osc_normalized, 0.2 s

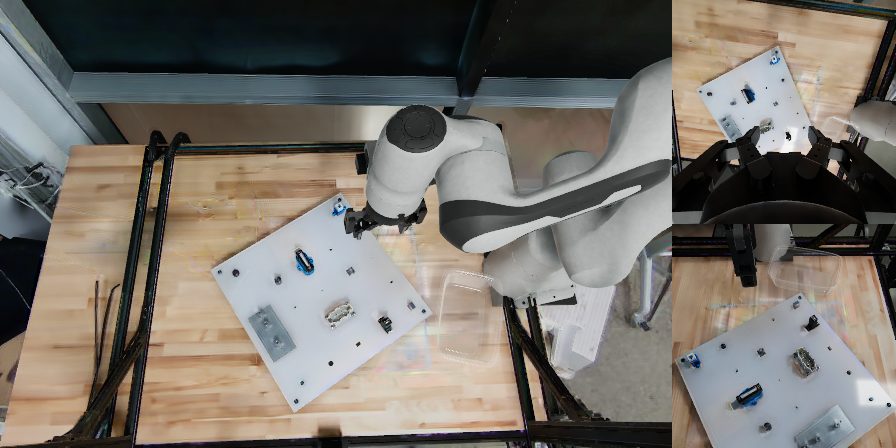R 363 0 293, 3 -1 -100, -99 -14 -3, 75. Camera 468 318 1062, -3 -40 -92, -100 3 2

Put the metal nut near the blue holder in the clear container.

[0.285, 0.023, -0.186, 0.007, -0.006, 0.267, -0.51]
